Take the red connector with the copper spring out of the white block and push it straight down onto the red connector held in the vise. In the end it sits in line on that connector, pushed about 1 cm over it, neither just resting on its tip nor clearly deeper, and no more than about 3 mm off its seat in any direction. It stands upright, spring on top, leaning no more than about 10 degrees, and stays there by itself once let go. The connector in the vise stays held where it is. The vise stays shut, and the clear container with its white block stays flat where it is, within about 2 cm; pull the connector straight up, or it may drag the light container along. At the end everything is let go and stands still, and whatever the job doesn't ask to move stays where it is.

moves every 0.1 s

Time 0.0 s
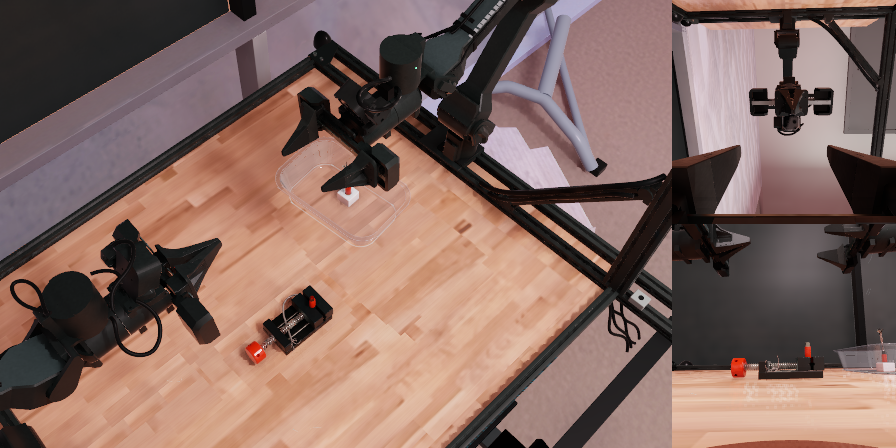C555 R489691409425508434566497425080

R502505505504498498493
R505510511508495496493
R510517519512492493490
R512521525516490491493
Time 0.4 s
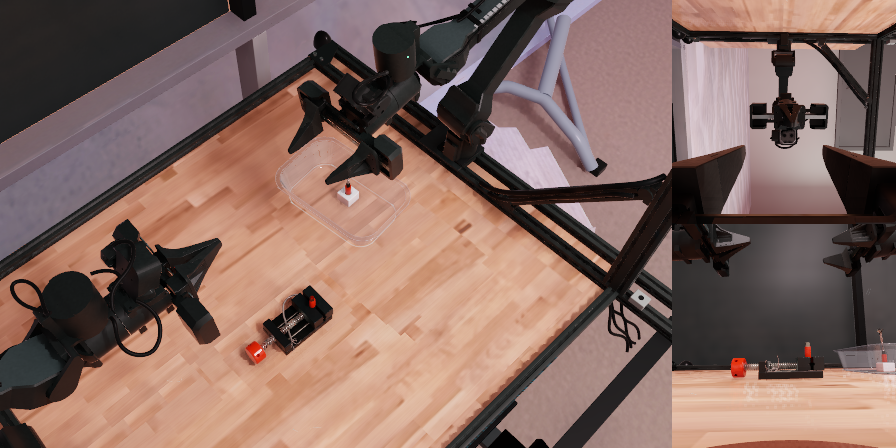C555 R491696415431521430571500430070

R514528532519488489489
R517531535520487489492
R518534536520487489489
R518534535520487489493
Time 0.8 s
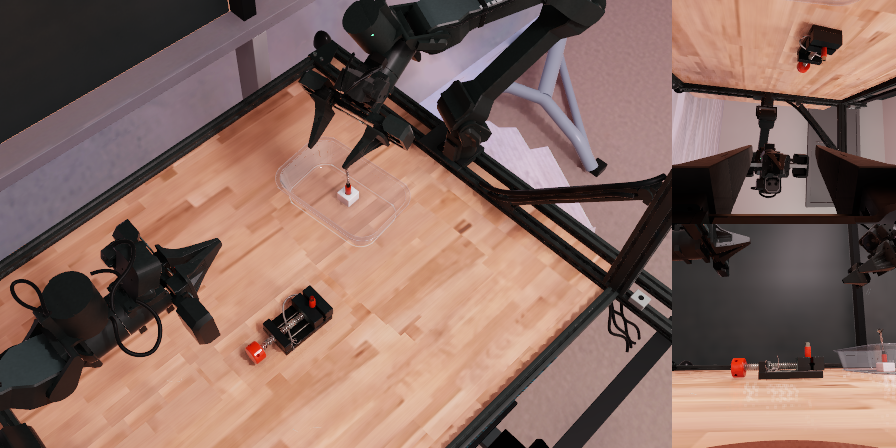C555 R498708429449550429583505444057

R517536533520487489489
R516538532520486488492
R513538527520487488489
R511535522521487489493
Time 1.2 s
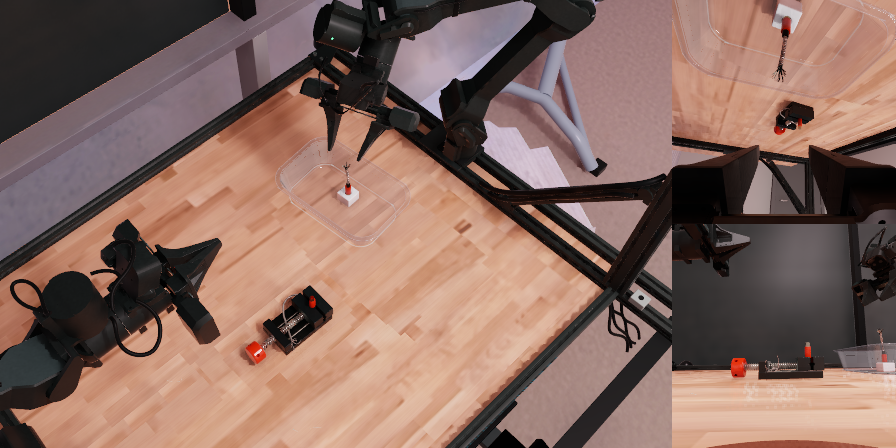C555 R504722441472574439593503462044

R507529514518489490500
R504523509514491492500
R502515503509494495500
R501511502506496497500
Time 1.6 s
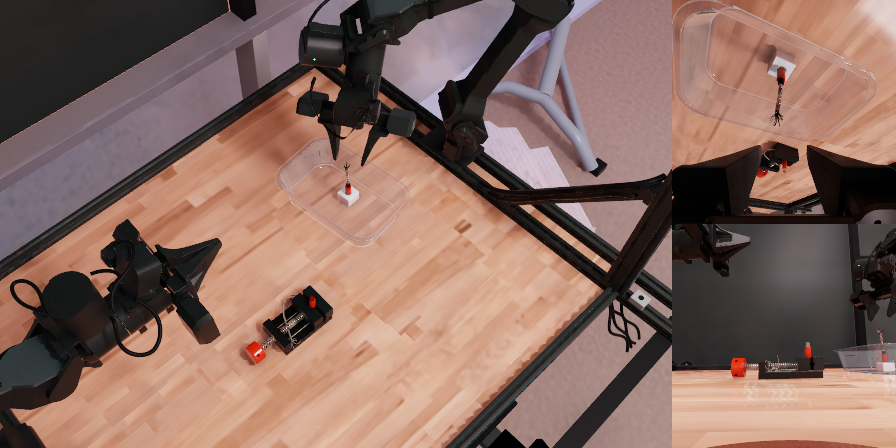C555 R506731444487586451596500473042

R500505501502498499500
hold
hold
hold
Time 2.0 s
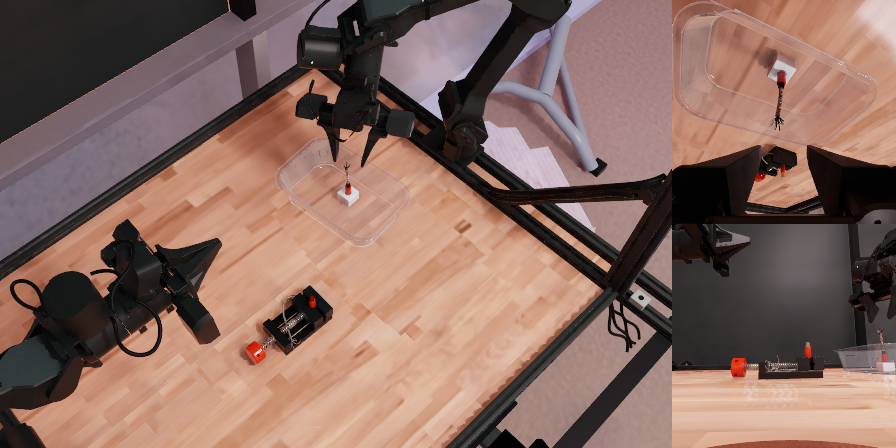C555 R506731444488587452597499474042

hold
R500506500
R500512500
R499521500
R498526500
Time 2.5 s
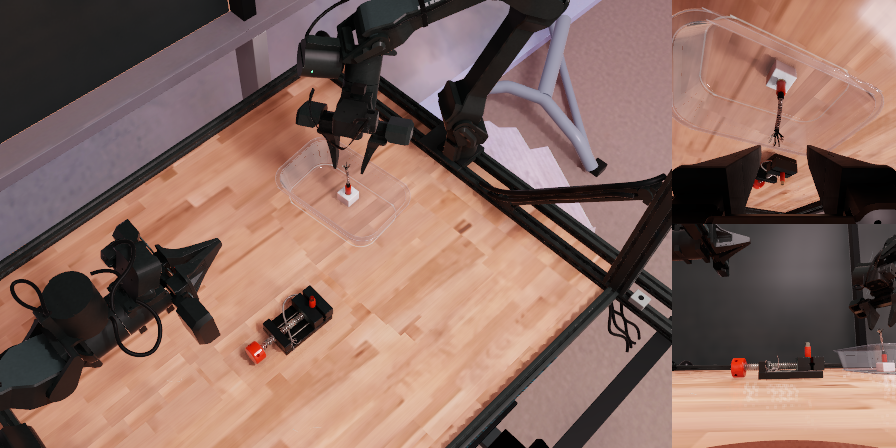C555 R506737444488587451597499474042

R499530500
R500531500
R500528500500500500486
R500523500500500500486
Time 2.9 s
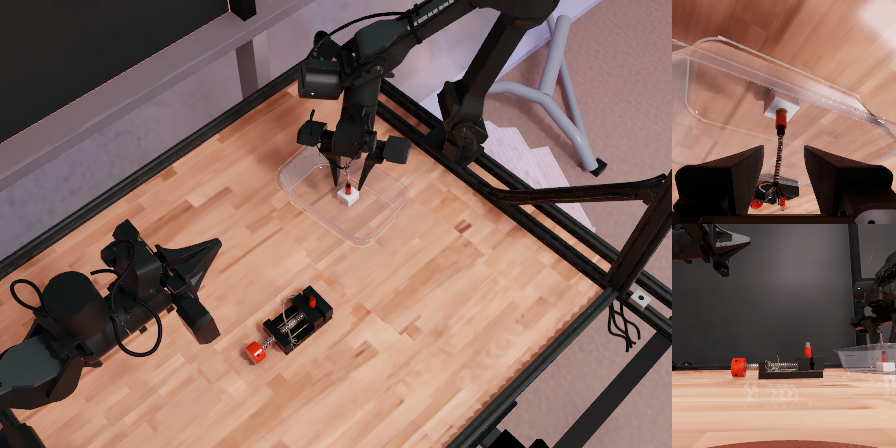C555 R506749444488587451597499474033

R500516500500500500485
R500510500500501500492
R500504500500500500495
hold
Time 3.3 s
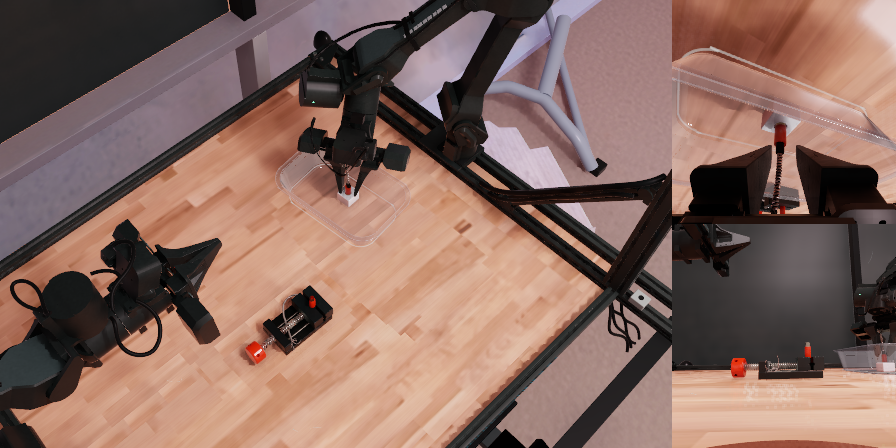C555 R506752444488587451597499474022

hold
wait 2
R498501501
R498503503
R499504504
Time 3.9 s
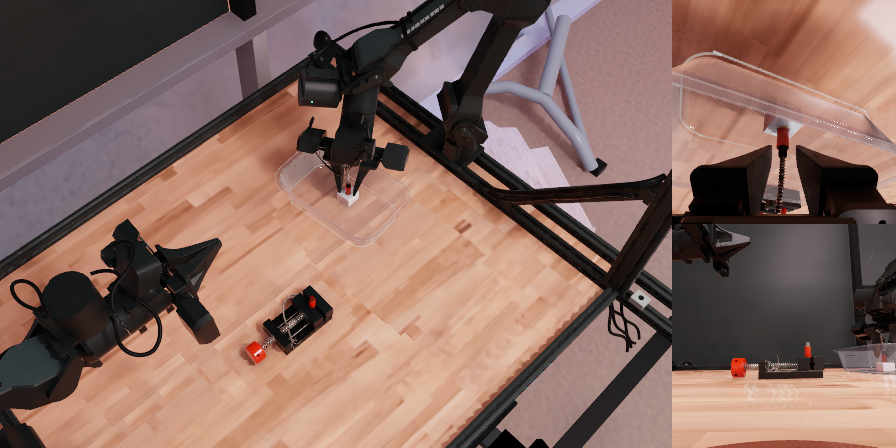C555 R505753445488587451597499474022

R501505504
R501505503
R501505503
R501505503
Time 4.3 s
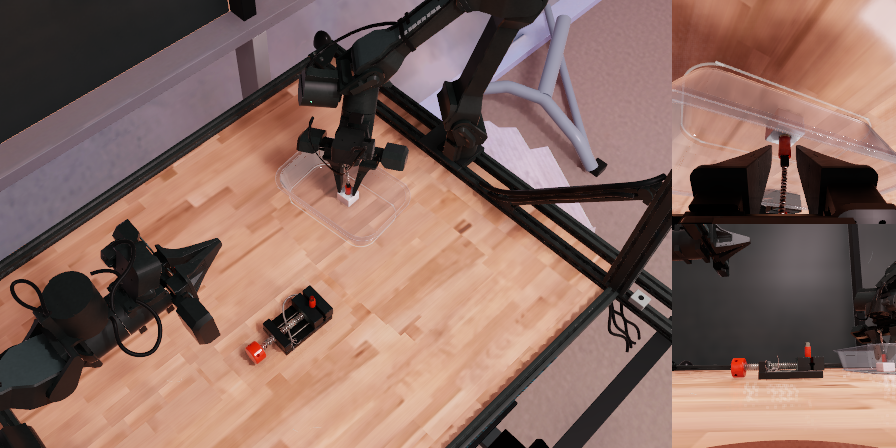C555 R505754446488587451597499474022

R501505504
R500505504
R501505503
R500505503
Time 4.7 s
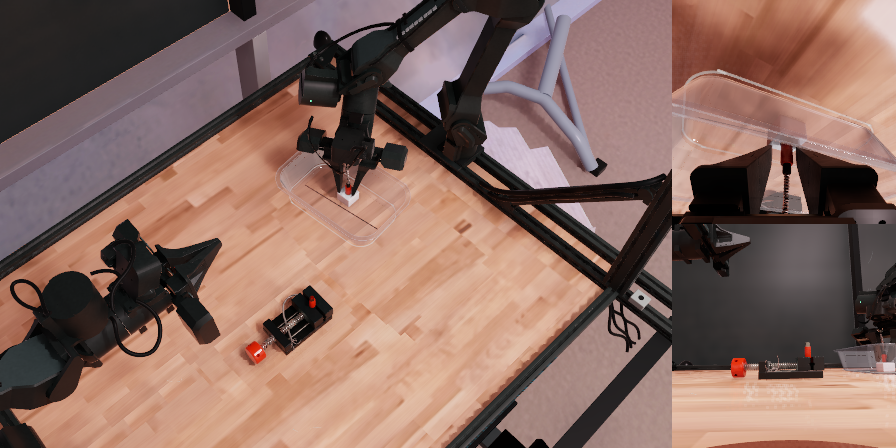C555 R505756447487586451597499474022

R500500500
R500500500500500500500
R500500501
hold
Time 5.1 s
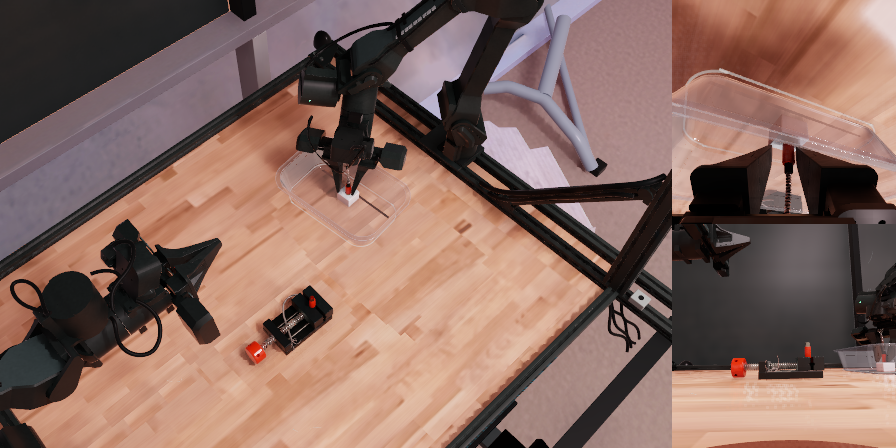C555 R505756447487586450597500475022

R500501501500500500478
R500501501500500500478
R501501500500500500489
R501501500501500500490
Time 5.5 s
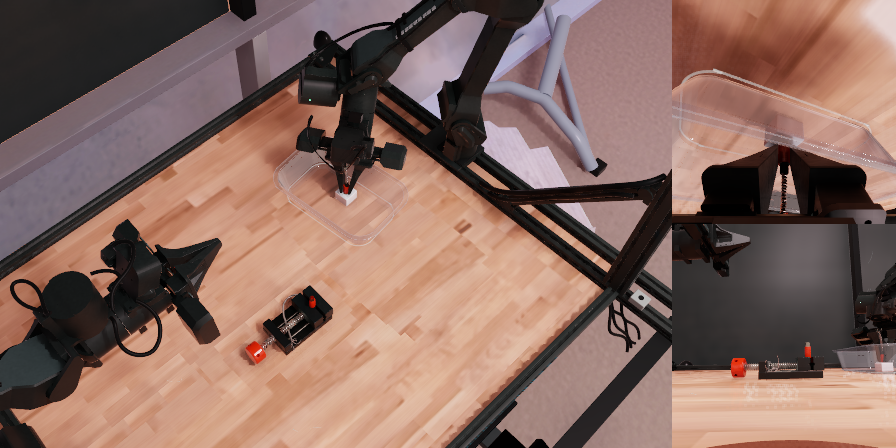C555 R505756447487586450597500475010

R501501500500500500490
hold
hold
hold
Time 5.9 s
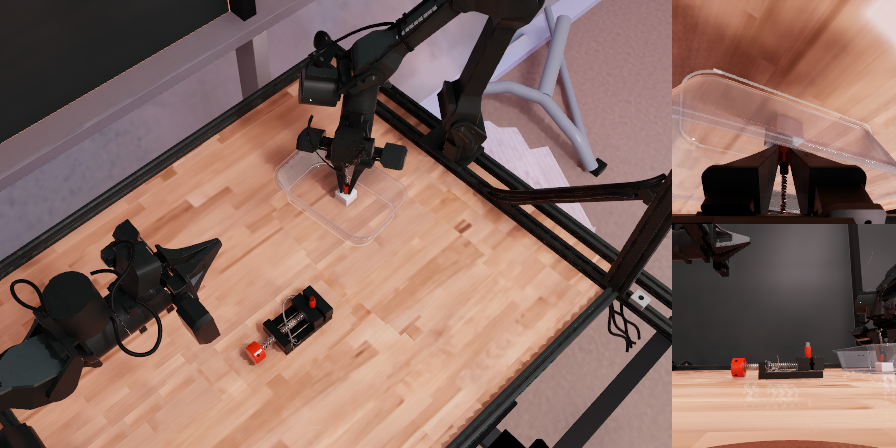C555 R505756447487586450597500475010

hold
R500498500
R500495499
R500489499
R499484499
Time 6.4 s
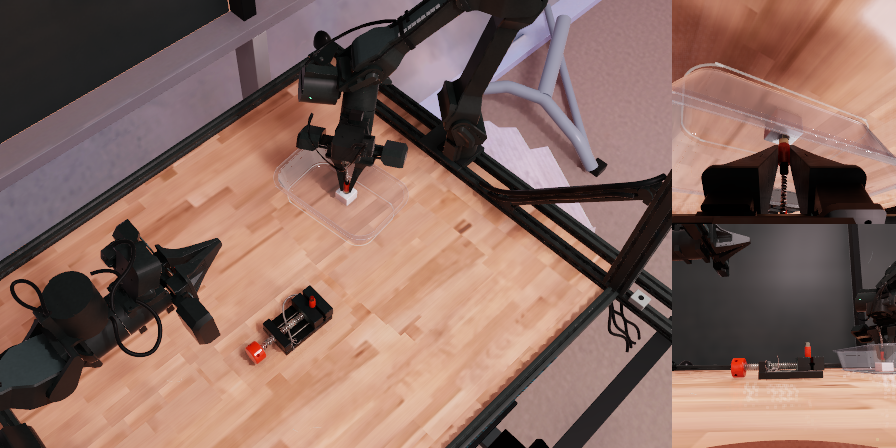C555 R505753447487586451597500475010

R499477500
R499471500
R498463494500499500490
R497458487500497500490
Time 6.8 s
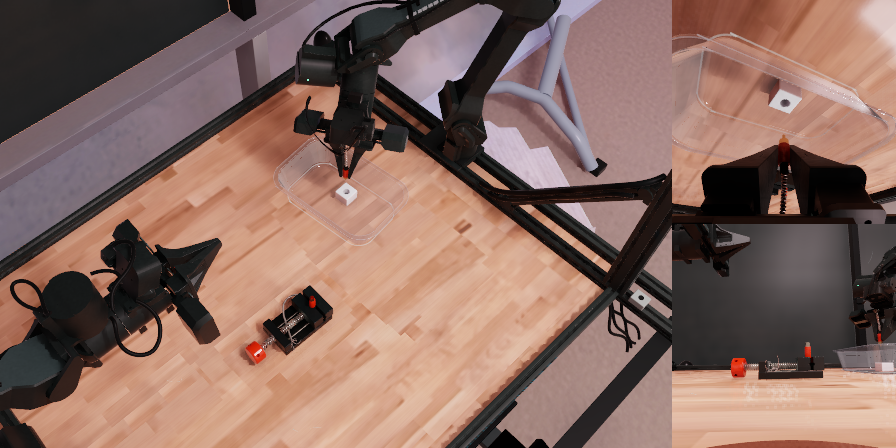C555 R504741446488586451597500476010

R493466469499495500490
R490477454499493500490
R488489445499493500490
R487495443499493501490
